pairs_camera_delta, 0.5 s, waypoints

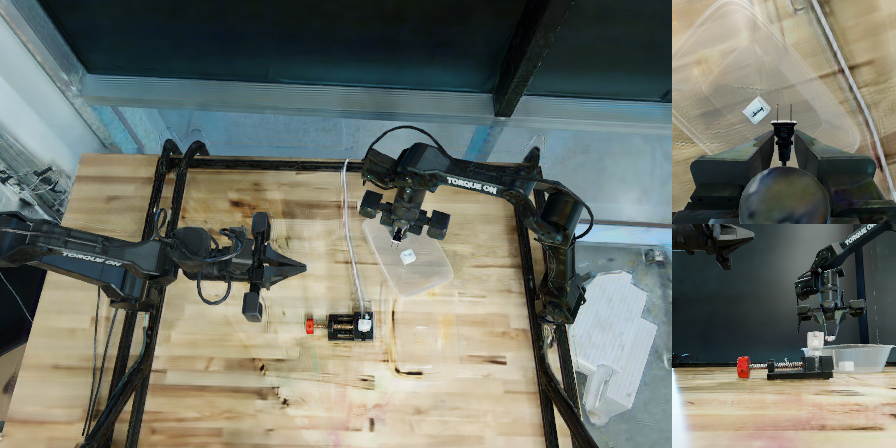R 140 23 1065, -7 58 81, -94 -30 14, 18. Camera 1082, 0 -40 -91

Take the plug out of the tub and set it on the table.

position x=+23 y=+118 z=-74 rotation rx=+27.9 ry=-9.7 rz=-12.4 grip=-18
